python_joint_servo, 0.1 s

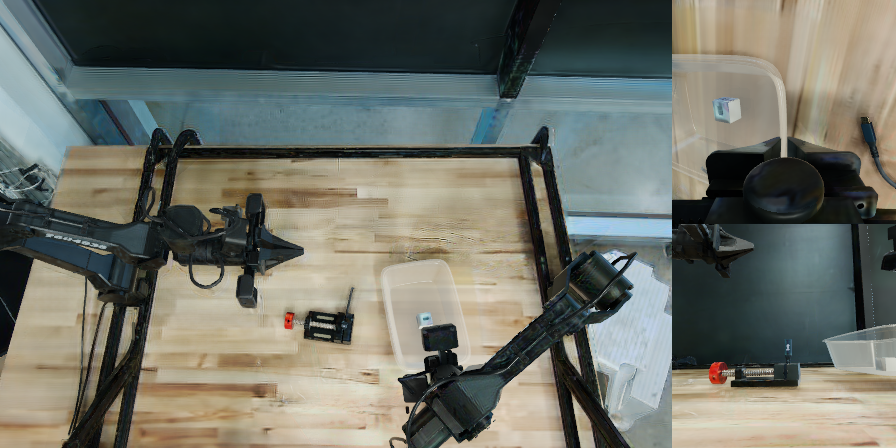R joints 40 116 85 -73 22 33, 287 157 75, 7 -42 -91, -14 90 -42, 6. Camera 455 317 1042, 2 -43 -90, -100 -2 -2
arm.servo_j([0.695, 2.023, 1.480, -1.266, 0.379, 0.580])
arm.gripper.move(0.006)

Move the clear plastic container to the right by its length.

arm.servo_j([0.625, 1.937, 1.391, -1.238, 0.398, 0.504])
arm.gripper.move(0.000)
